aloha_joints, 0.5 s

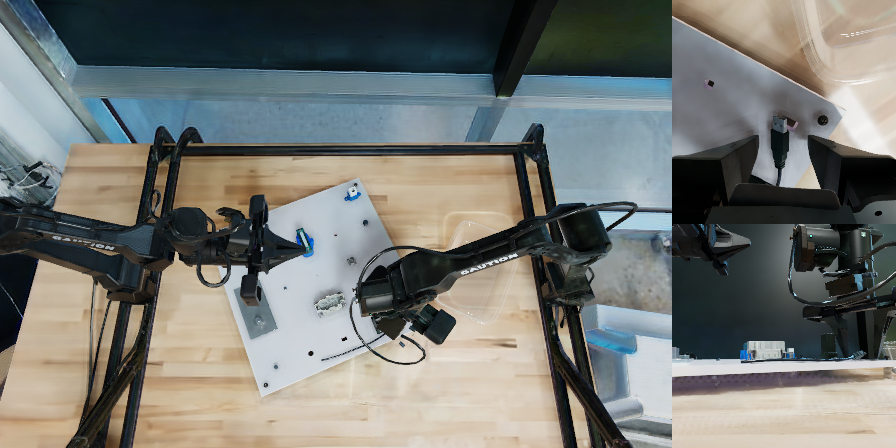R joints 9 108 75 -57 1 -42, 337 47 45, -1 0 -100, -77 64 1, 44. Camera 476 293 1029, 0 -42 -91, -100 1 -1
[0.152, 1.889, 1.311, -0.986, 0.020, -0.727, 0.55]

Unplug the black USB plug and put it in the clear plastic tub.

[0.152, 1.895, 1.302, -0.973, 0.020, -0.726, 0.49]
